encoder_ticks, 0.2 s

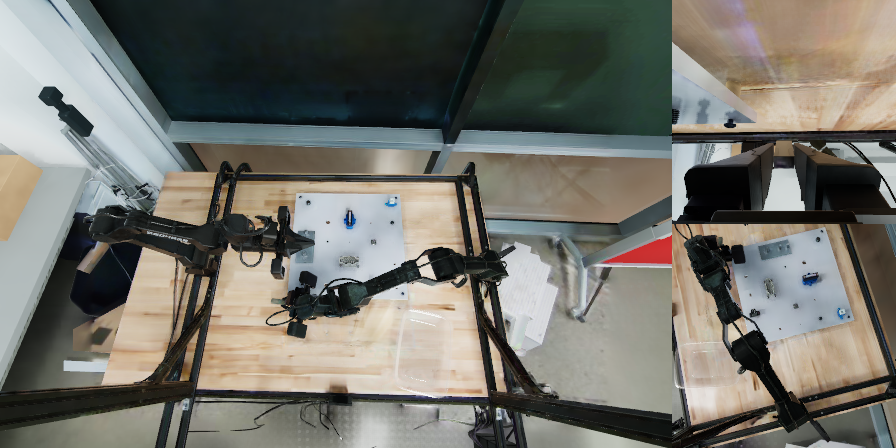R joints 16 140 103 2 21 14, 633 121 56, 83 -13 -54, 15 99 -1, 16. Camera 456 298 1015, 3 -42 -91, -100 -3 -2
2233,3646,3224,2069,2286,2203,16

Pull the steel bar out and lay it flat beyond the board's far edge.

2213,3728,3339,2049,2281,2195,0
